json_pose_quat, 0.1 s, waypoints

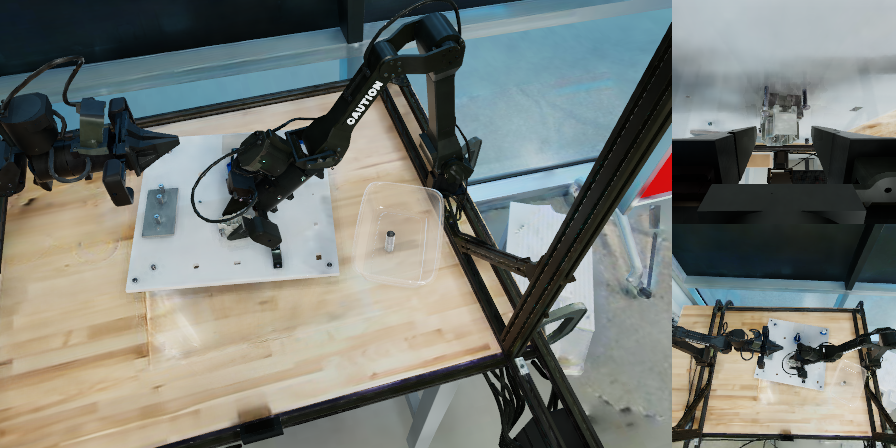R 440 11 56, 76 1 -65, -1 100 0, 51. Camera 410 657 892, -15 -57 -80, -96 26 0
{"arm": {"position": [0.440, 0.011, 0.056], "rotation": [0.421, -0.002, 0.907, 0.003], "gripper": 0.051}}

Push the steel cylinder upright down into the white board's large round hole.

{"arm": {"position": [0.434, 0.012, 0.066], "rotation": [0.428, 0.003, 0.904, 0.000], "gripper": 0.052}}
